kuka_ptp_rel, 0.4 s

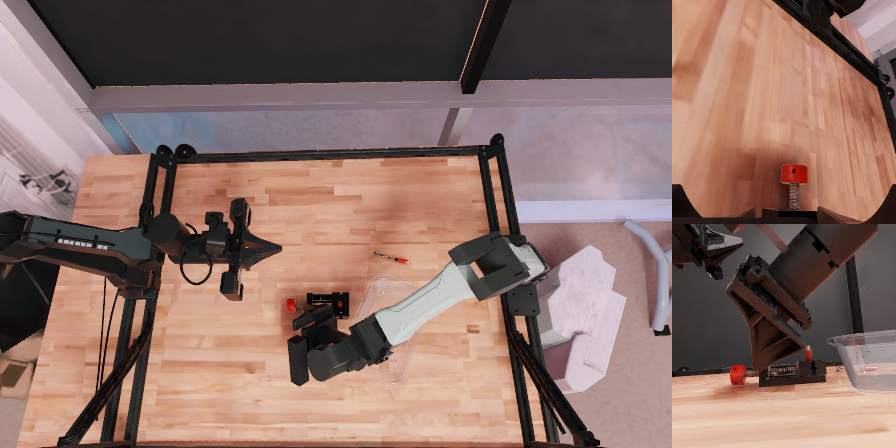R joints 26 127 85 -7 44 -11, 497 107 51, 73 -41 -54, 4 -77 63, 54. Camera 427 323 1072, 1 -40 -92, -100 1 -1

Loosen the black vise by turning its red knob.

PTP_REL {A1 0.07, A2 0.05, A3 -0.03, A4 0.19, A5 0.14, A6 -0.19}
GRIP(53.8)
